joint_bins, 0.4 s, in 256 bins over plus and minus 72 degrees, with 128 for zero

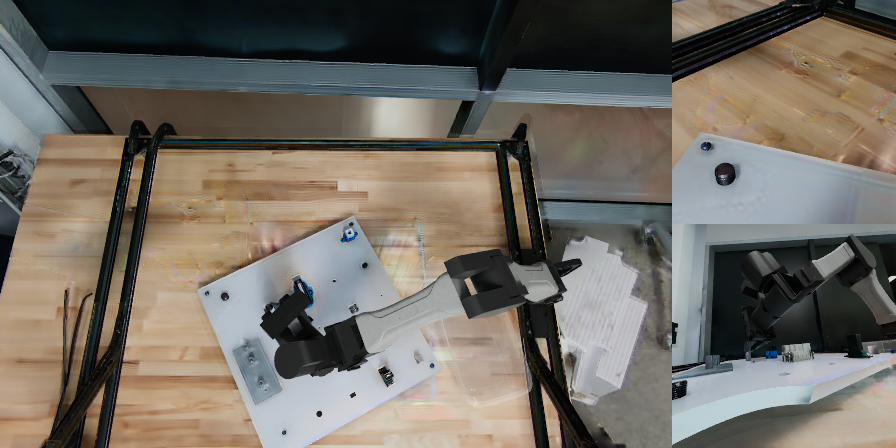R joints 19 133 95 0 57 34, 565 58 66, 67 -66 -34, -70 -71 -2, 13. Camera 452 269 1052, -2 -38 -93, -100 0 2

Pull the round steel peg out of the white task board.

128 128 128 128 128 128 0
